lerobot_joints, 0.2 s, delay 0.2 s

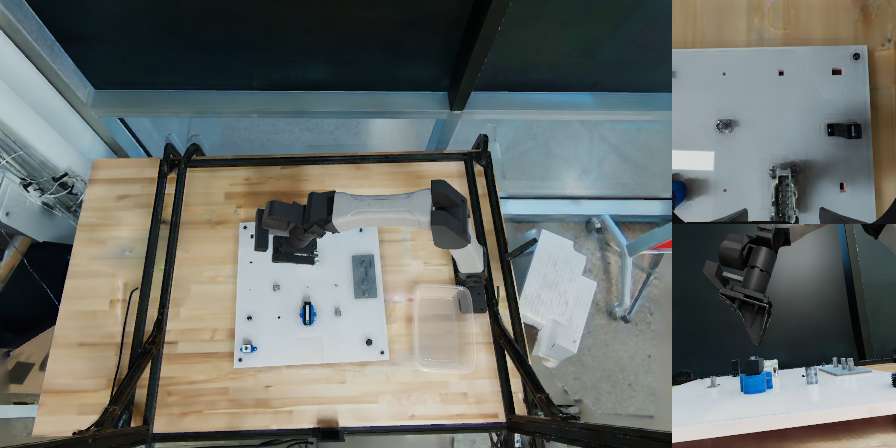R joints -7 116 100 -52 -2 -7, 436 -54 110, 38 -1 -93, 1 -100 1, 61. Camera 365 279 1094, -1 -38 -93, -100 3 0
{"j1.pos": -7.3, "j2.pos": 116.0, "j3.pos": 99.9, "j4.pos": -51.9, "j5.pos": -2.4, "j6.pos": -7.5, "grip.pos": 82}

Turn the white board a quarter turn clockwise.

{"j1.pos": -7.7, "j2.pos": 117.4, "j3.pos": 100.0, "j4.pos": -54.0, "j5.pos": -3.2, "j6.pos": -8.1, "grip.pos": 82}
